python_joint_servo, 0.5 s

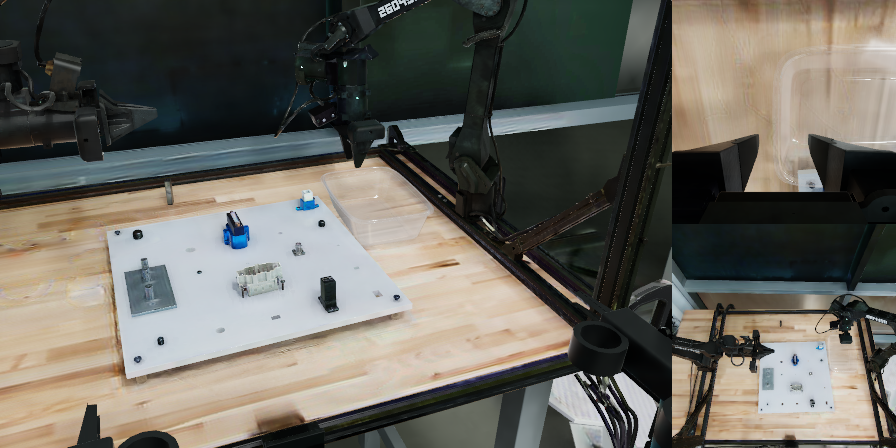R joints -45 87 60 -65 -1 -43, 173 -169 89, -2 3 -100, 2 100 3, 45. Camera 573 850 522, -30 -83 -47, -94 34 0
arm.servo_j([-0.777, 1.510, 1.046, -1.133, -0.012, -0.756])
arm.gripper.move(0.045)

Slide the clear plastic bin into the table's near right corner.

arm.servo_j([-0.791, 1.531, 0.946, -1.021, -0.006, -0.768])
arm.gripper.move(0.046)
